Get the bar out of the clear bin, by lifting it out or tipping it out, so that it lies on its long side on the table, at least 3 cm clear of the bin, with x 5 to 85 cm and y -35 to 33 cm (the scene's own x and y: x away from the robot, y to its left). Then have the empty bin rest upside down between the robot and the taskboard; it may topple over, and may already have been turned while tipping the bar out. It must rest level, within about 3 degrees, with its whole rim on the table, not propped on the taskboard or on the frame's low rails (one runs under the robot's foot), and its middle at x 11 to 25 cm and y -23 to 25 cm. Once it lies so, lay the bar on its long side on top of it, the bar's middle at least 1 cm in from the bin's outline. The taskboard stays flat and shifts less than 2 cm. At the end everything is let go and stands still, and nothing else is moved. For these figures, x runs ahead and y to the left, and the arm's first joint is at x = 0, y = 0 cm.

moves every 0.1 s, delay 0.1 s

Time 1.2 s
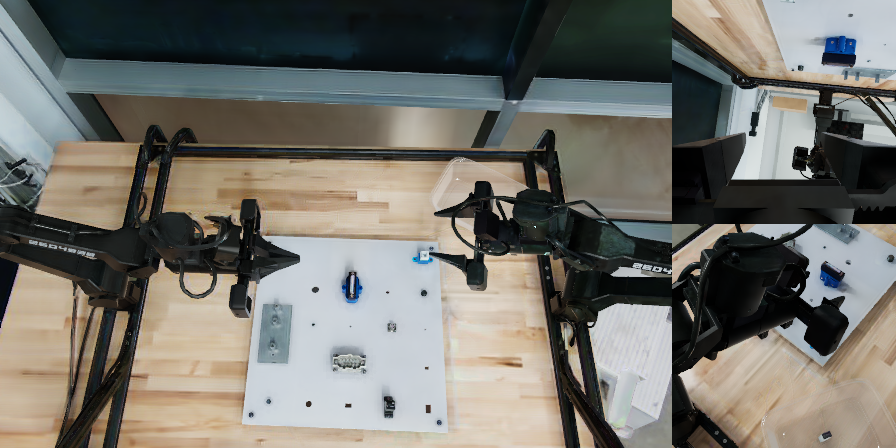C565 R547706344411541520483511402070

R518518519501505491491
R522521523501506489494
R515514514501503492500
R515513513500504493490
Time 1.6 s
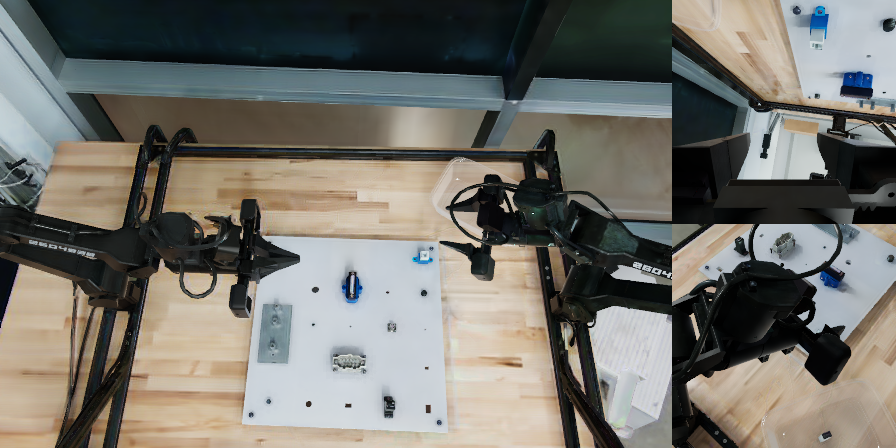C565 R554712351418551526479514403063

R519516518499505491490
R523520522498506489494
R515513513499504492500
R515511513498504494491
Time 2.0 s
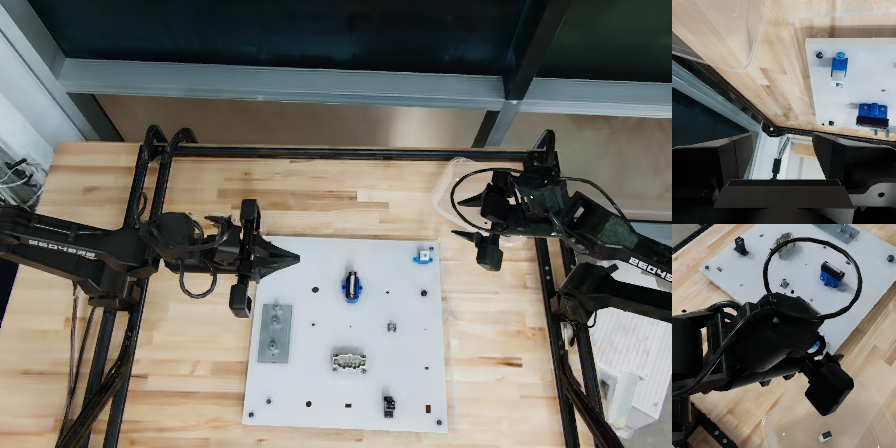C565 R562718358427561531473515405053

R520515518496505492491
R526519522495507490494
R516513513497504494500
R517512513496505495495
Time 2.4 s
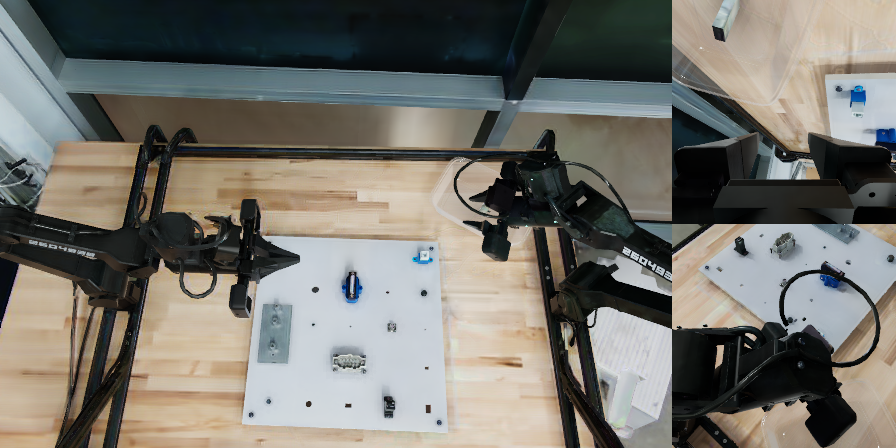C565 R569724364436569533468514406046

R522515516493506494495
R525516519493506493500
R518512512495504495500
R514509510495503497500
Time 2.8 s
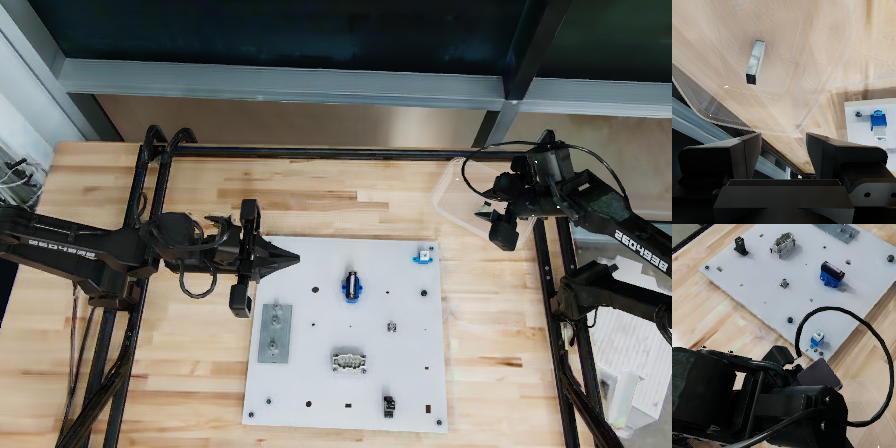C565 R577729370443576531462509408042

R514509509495503498500
R513508508495503498500
R511507506496502498500
R509505506497502499500
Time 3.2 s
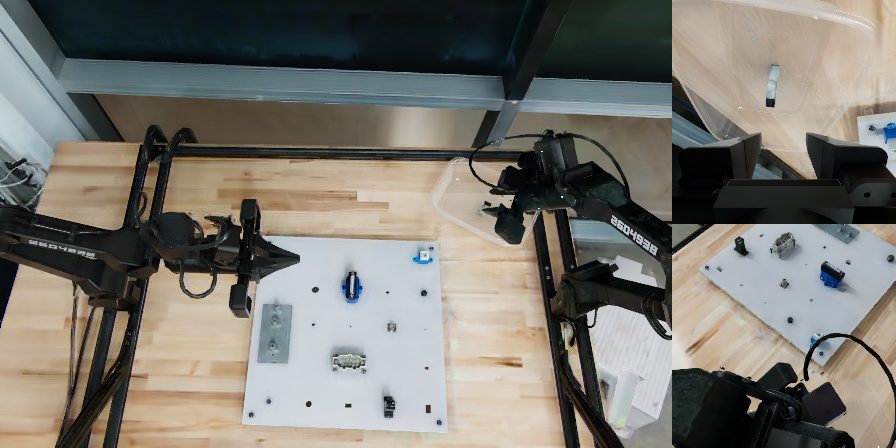C565 R582732373447580528457503410042

R507504505
R505503504499501500500
R504503503498501499500
R504502502
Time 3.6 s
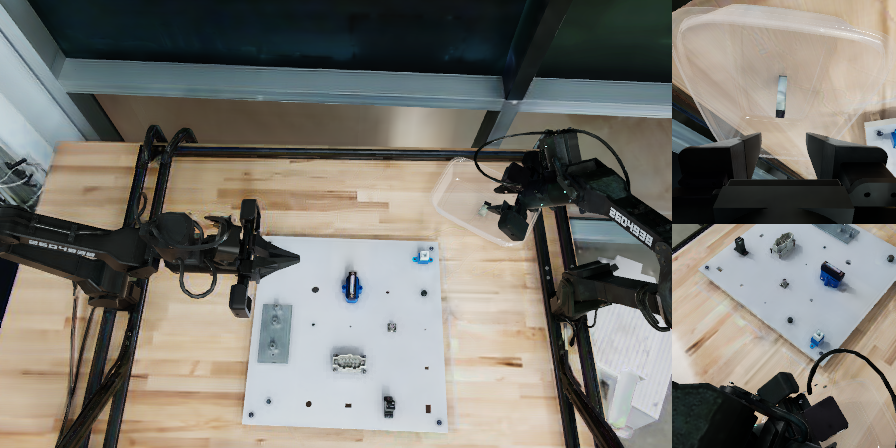C565 R585734375448581527455501410042

R504502503498501499500
R505503503
R503502501
hold
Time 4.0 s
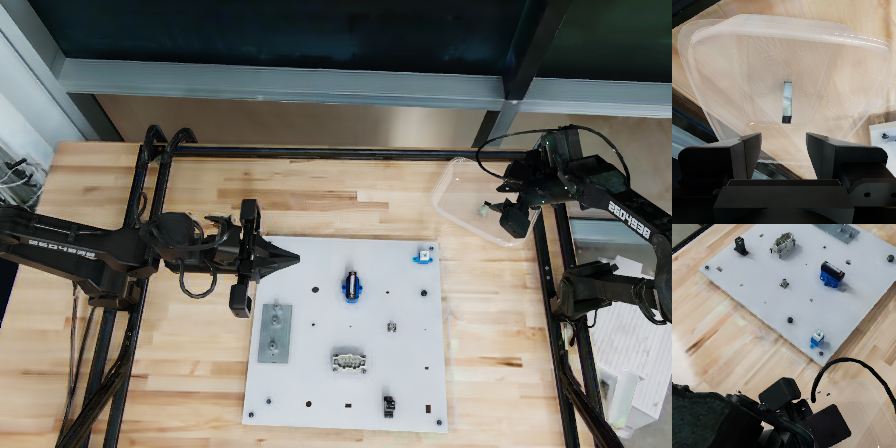C565 R587734376449582526455500411042

hold
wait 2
R497508500499499500500
R495514501499498500500
R494516500498497500500
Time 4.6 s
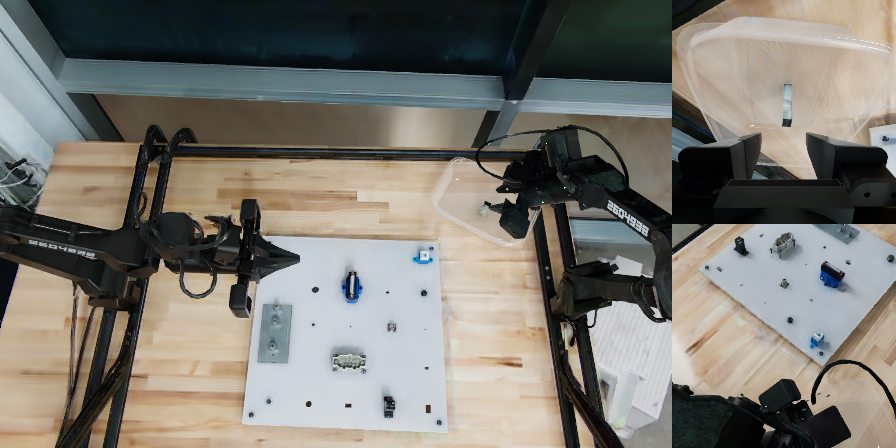C565 R585738376449582524456499410042

R495512501
R496510500
R497507500500499500500
R499506500
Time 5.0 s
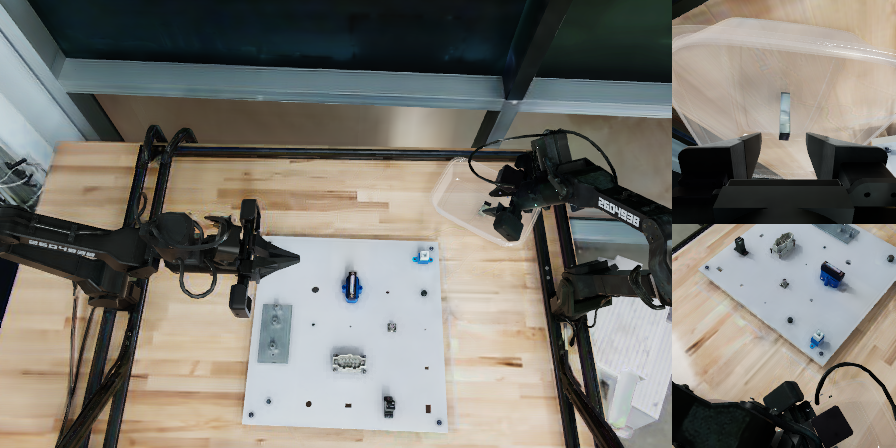C565 R584741376448582523458499409042

R499506500
R500507500
R500506500
R500506500
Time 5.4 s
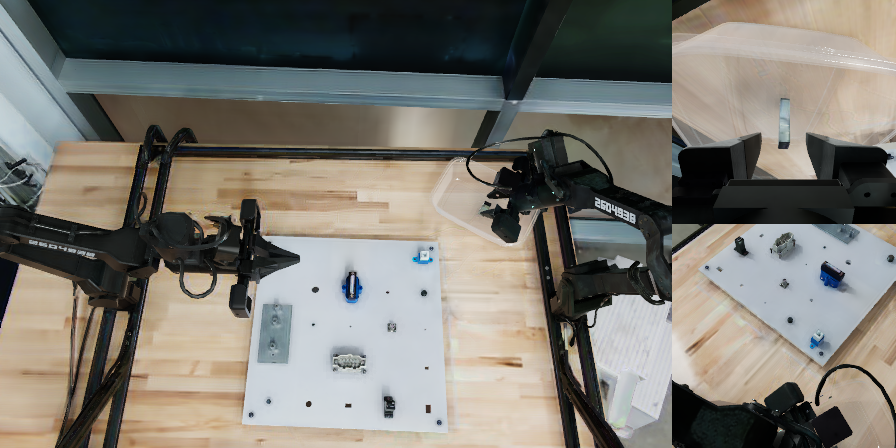C565 R584744376448582523458499409042

R500503500
hold
hold
hold
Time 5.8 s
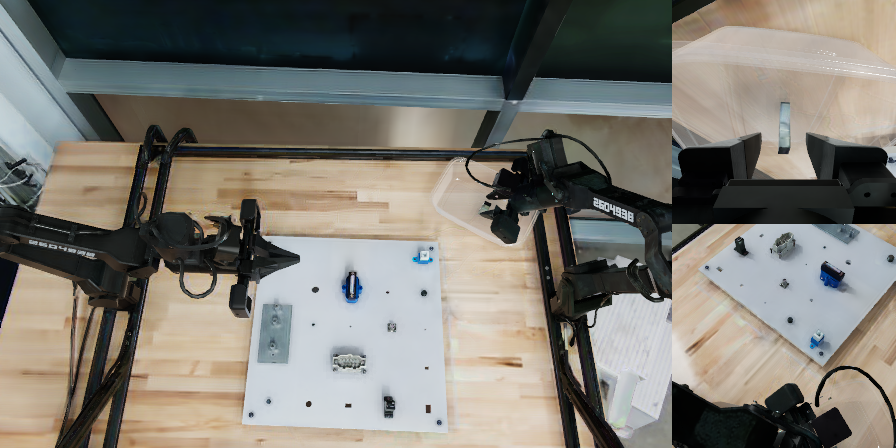C565 R584744377448582523458499409042

R500501499499499500460
R500500500500499500460
R500500500500500500471
R500500500500500500490
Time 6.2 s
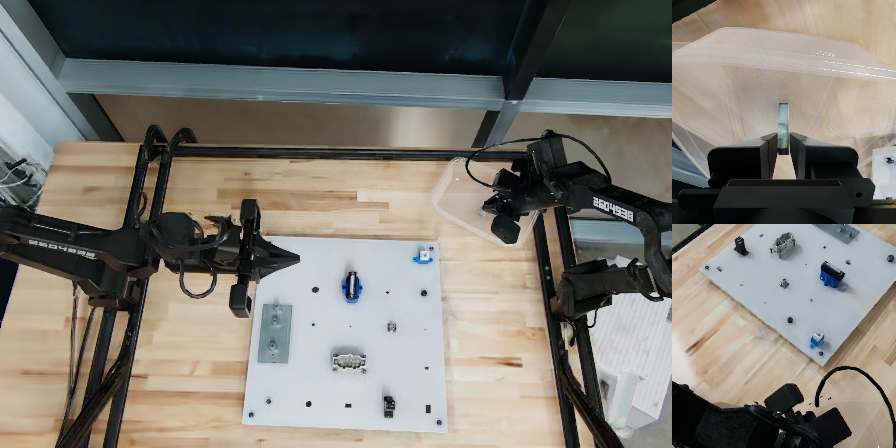C565 R584744376448582522459498409010

R500500500500500500490
R500500500500500500490
R496487500493505502490
R493475500487510504490
R486470502484511504490
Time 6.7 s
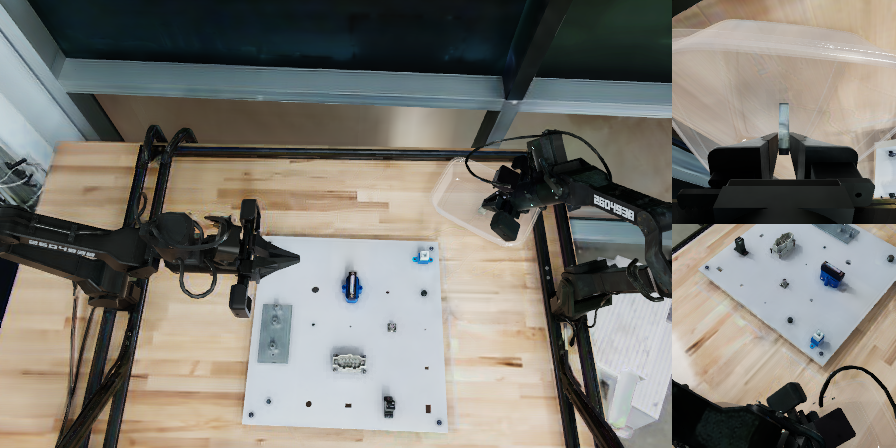C565 R582739376447583517451487414010

R482474502482510504490
R476476503482509503490
R473479503481509502490
R469483503481508501490
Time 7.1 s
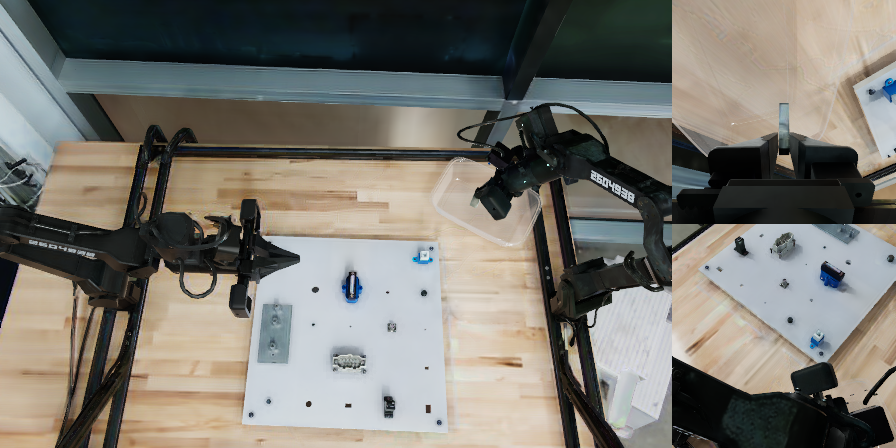C565 R574731377446584505443468425010

R468485503481508500490
R466489501481508499490
R464491500481508498490
R478496500489504499490
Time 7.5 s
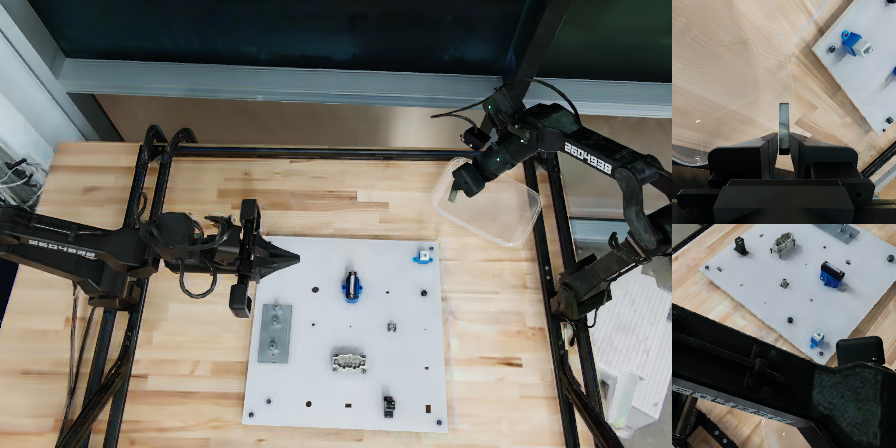C565 R559727378447584488434450444010

R477498500489505498490
R470500499486506496490
R475499499489505497490
R476502498489505497490
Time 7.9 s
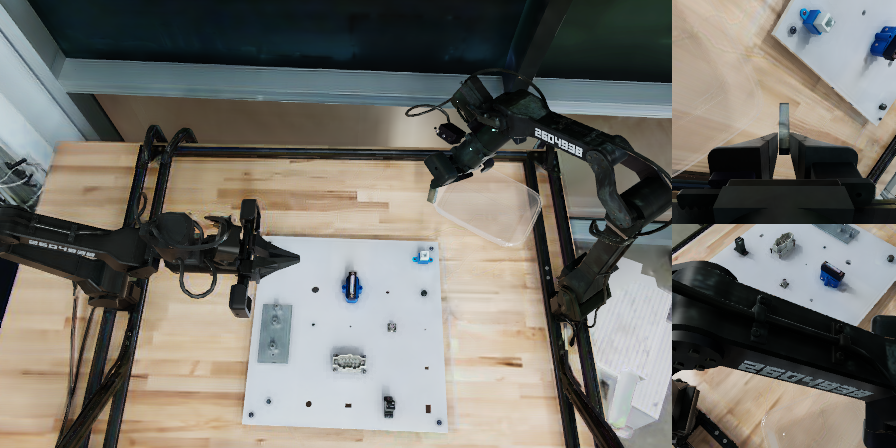C565 R551727377450584479428446456010

R471505498486507495490
R477503498489505496490
R477506497489506495490
R471510496487508494490
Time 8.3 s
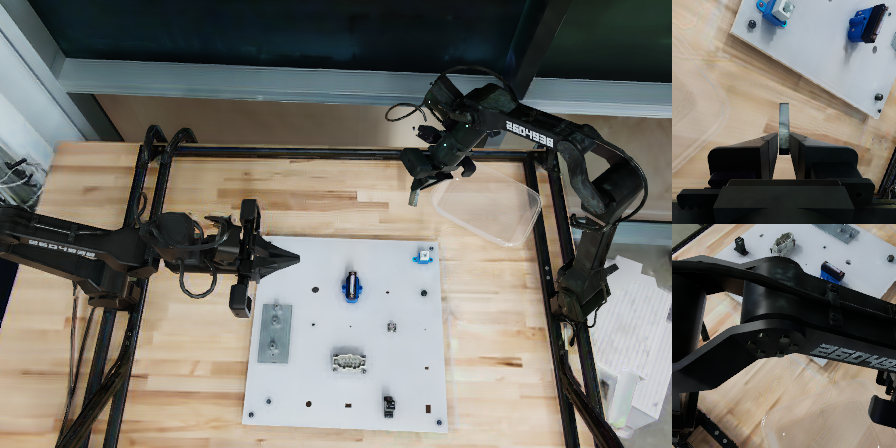C565 R542729377453583470423445469010

R478507496491506496490
R481508496491507495490
R477512496488508493490
R473517494485511491490
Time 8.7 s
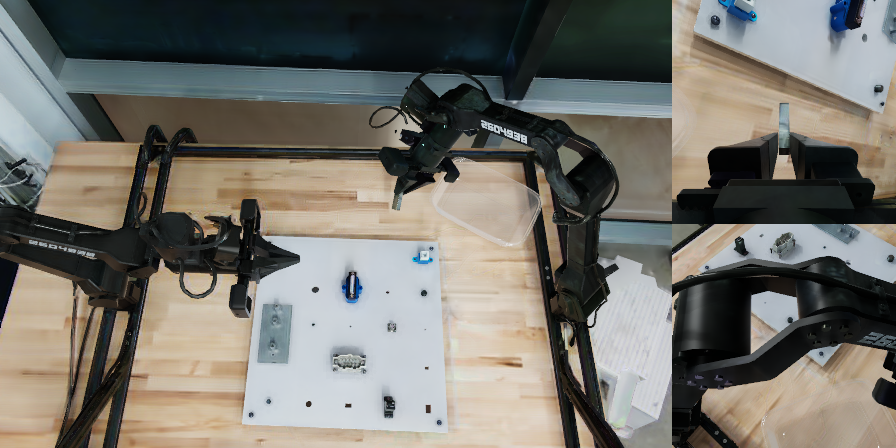C565 R532733374457582462415449487010

R475518493485512490490
R479517494487512490490
R482516494487512490490
R486517495487513489490
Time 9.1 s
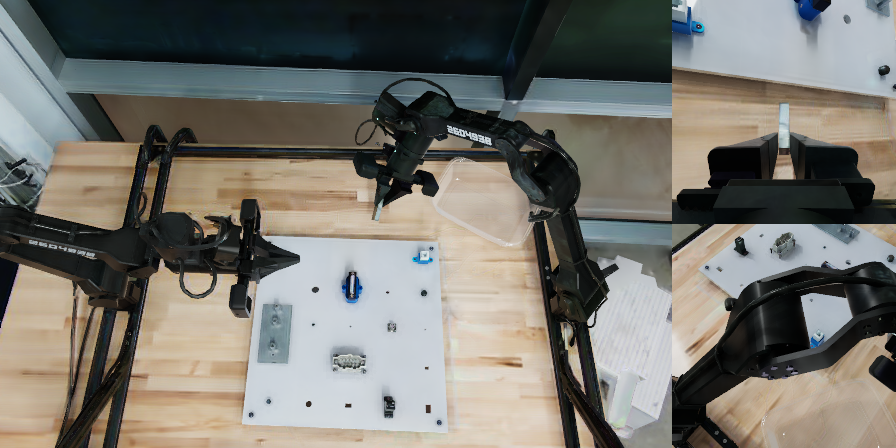C565 R523740371461580454408462510010

R488517496488513489490
R493509498493508494490
R494508498493508494490
R494510498492509492490
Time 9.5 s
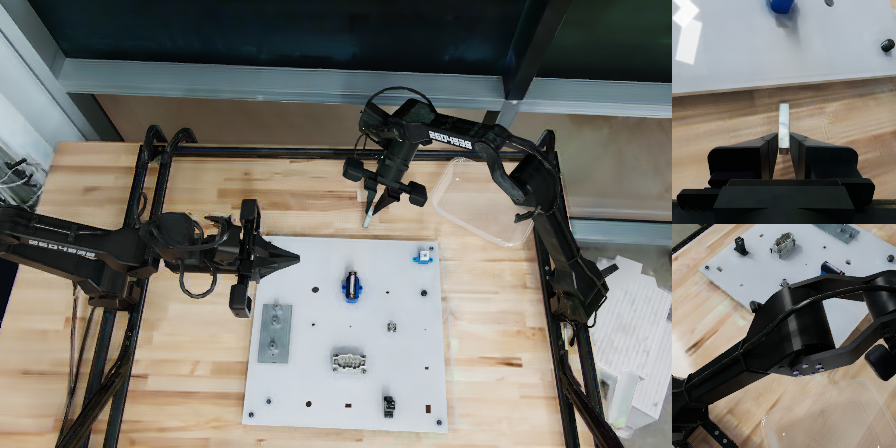C565 R520745369463578450407474526010

R496508498494507493490
R497507499494507494490
R497507499494508494490
R498507500494508494490
